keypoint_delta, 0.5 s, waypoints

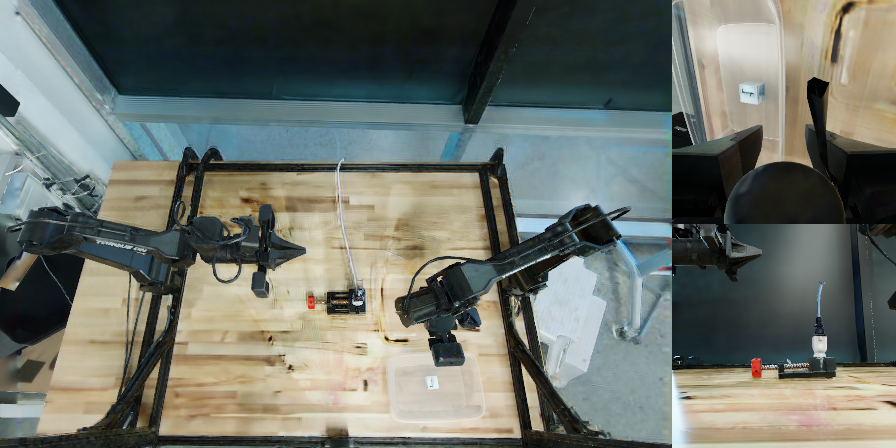R 223 937 137, 1 93 -37, -4 37 93, 35. Camera 1042, 0 91 42, 100 0 0

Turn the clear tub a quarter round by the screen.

done
